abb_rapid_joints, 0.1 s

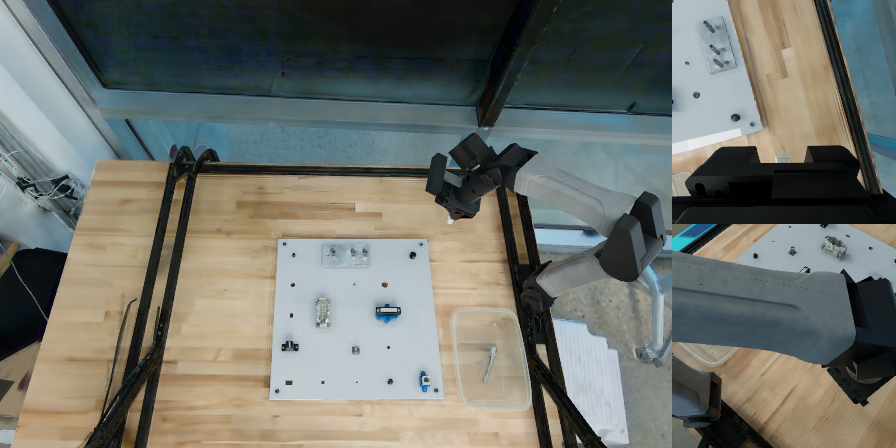R joints -47 81 63 -54 -11 -31, 191 -189 105, 34 -8 -94, -24 -97 -1, 16. Camera 499 298 1039, -1 -44 -90, -100 -1 2
MoveAbsJ [-46.9,81.5,62.7,-54.1,-11.1,-31.2], vmax, fine, tool0;
g_MoveTo 15.7;

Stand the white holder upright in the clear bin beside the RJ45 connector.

MoveAbsJ [-41.1,72.6,57.8,-58.3,-8.3,-23.0], vmax, fine, tool0;
g_MoveTo 0.0;
